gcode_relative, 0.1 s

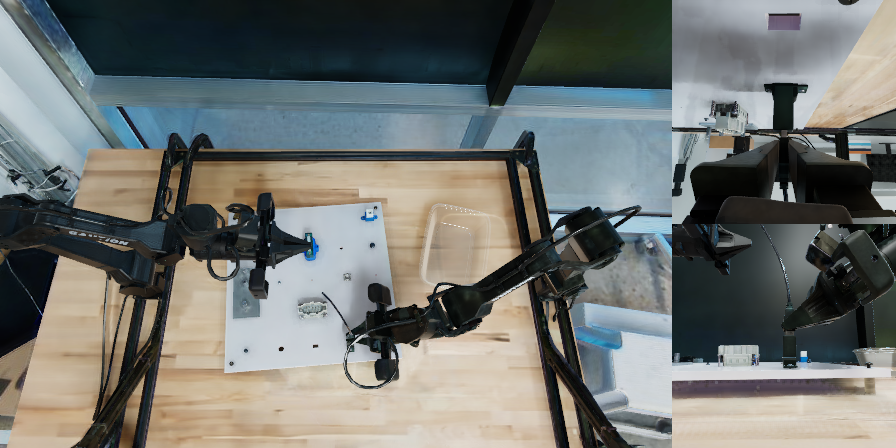R 455 117 87, 84 3 -53, -4 100 -1, 7. Camera 486 304 1036, 0 -42 -91, -100 1 0

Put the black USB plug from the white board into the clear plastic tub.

G91 G1 X-0.4 Y0.1 Z0.3 A0.3 B0.2 C0.5 S0.0
